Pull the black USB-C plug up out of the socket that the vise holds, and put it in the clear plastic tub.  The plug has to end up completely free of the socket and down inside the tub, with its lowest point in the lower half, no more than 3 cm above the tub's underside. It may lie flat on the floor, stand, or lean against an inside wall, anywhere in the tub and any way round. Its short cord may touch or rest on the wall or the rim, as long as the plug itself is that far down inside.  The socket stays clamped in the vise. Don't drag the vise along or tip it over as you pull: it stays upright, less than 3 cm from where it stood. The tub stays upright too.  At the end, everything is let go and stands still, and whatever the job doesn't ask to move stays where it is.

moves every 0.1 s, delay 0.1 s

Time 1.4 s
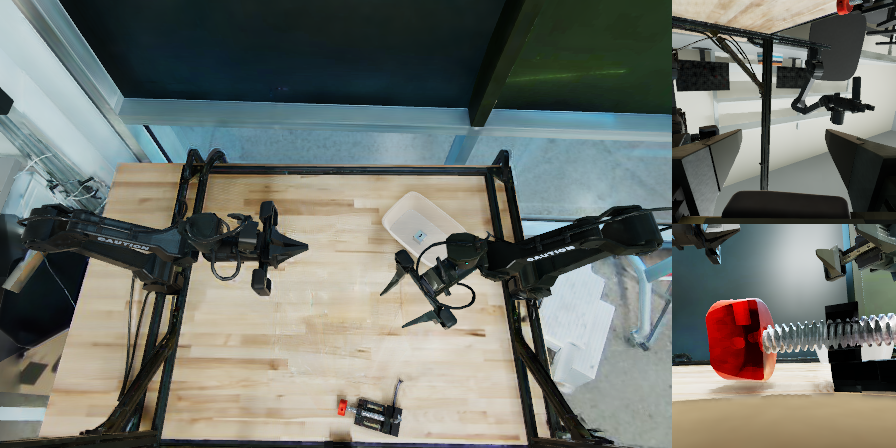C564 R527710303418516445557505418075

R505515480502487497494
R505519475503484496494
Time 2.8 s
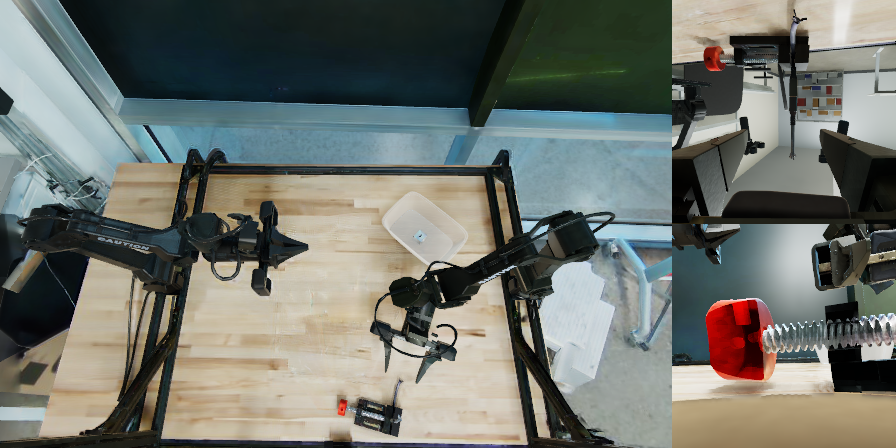C564 R533731273470532410595500468065

R499507487501496499500
R499506490501497499500
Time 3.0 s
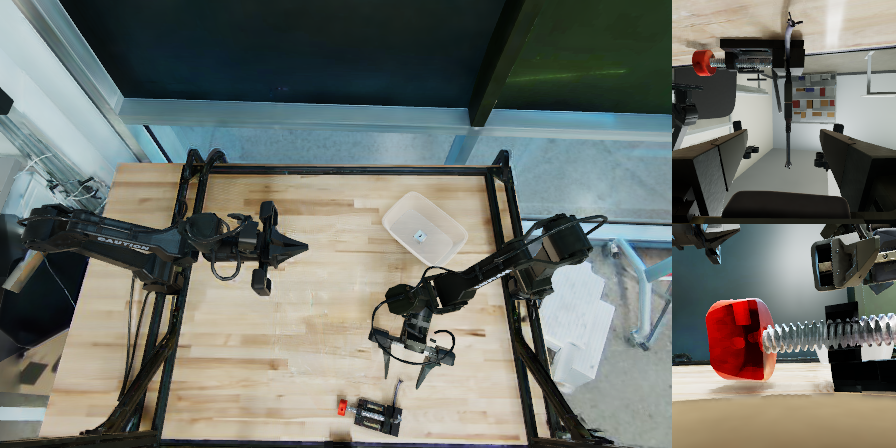C564 R533732270473533410596499471065

R500504492501497499500
R500504493
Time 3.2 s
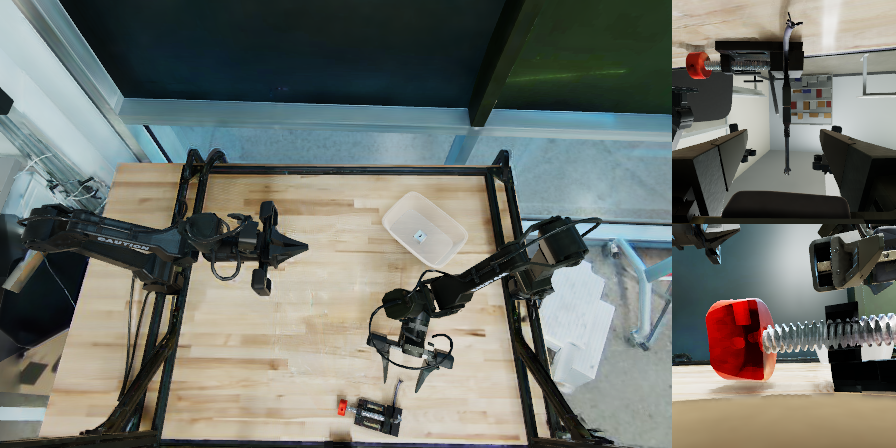C564 R533733268475534409596499473065

R500504495500498499500
R500504495
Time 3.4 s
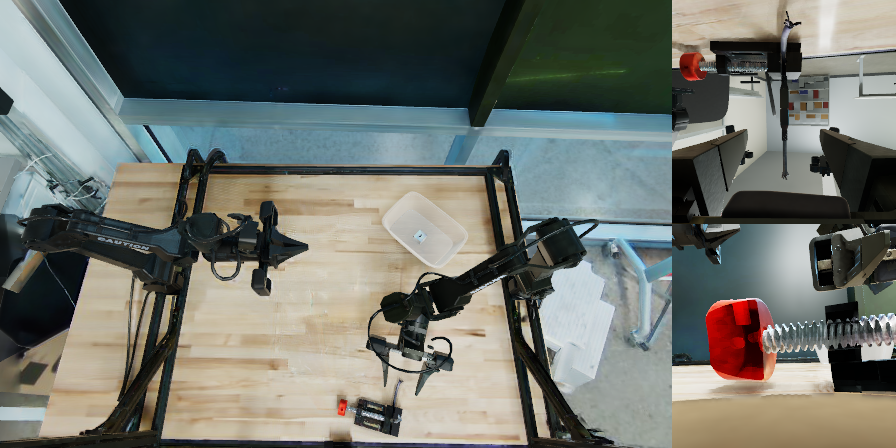C564 R533734267477534409597499475065

R500503495500498500500
R500504495
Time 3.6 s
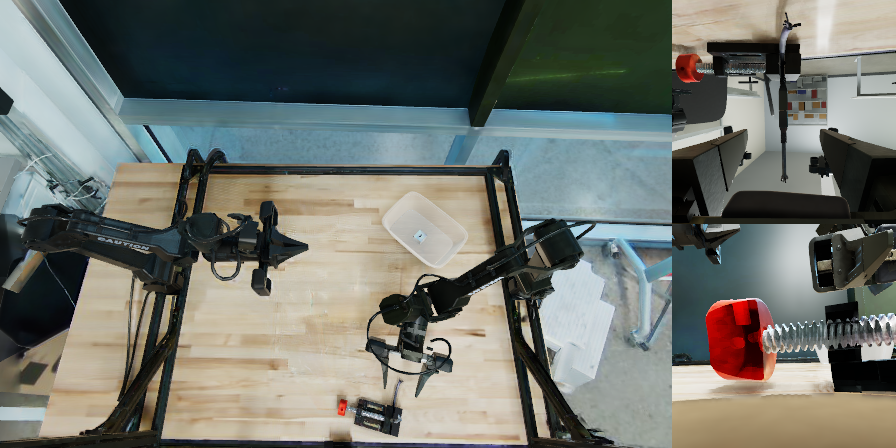C564 R533734266478534409597499476065

R500503497501499499500
R500502499
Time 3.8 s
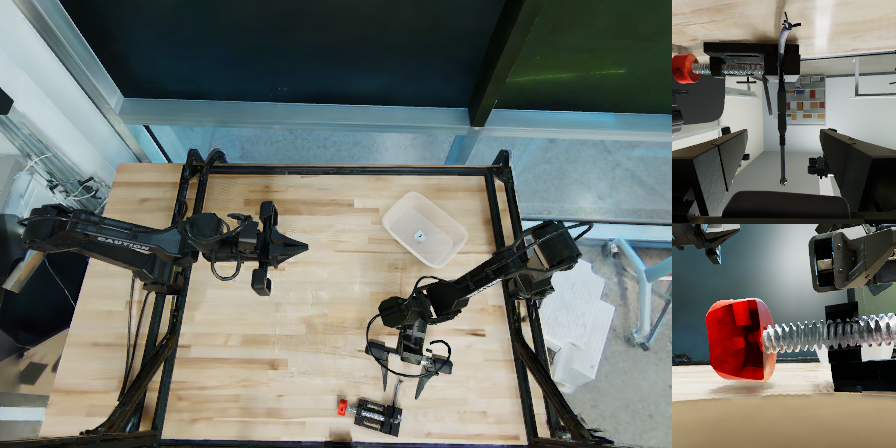C564 R533735265479534408597498477065

hold
hold
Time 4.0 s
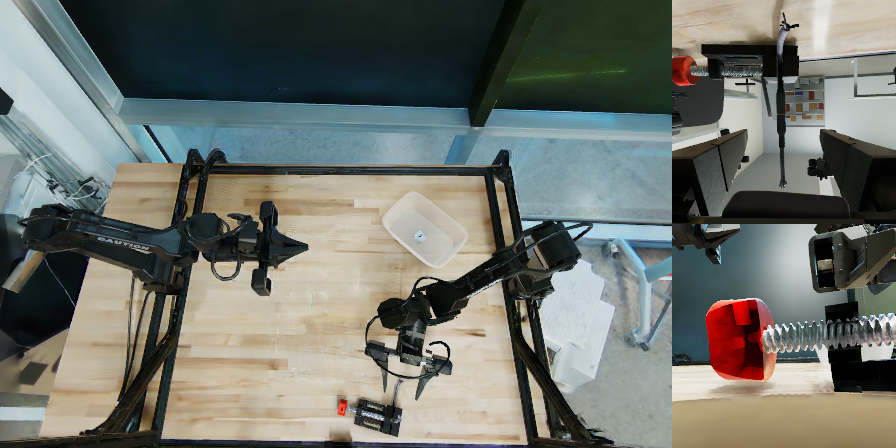C564 R533735265480535409597498477065

hold
R497501490500500500487
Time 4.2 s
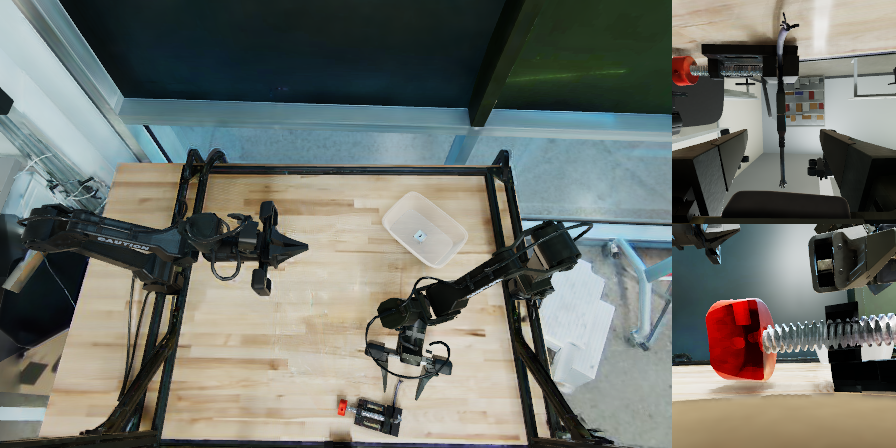C564 R533735265479535409597498477065

R494501481500500500487
R494502477500500500483
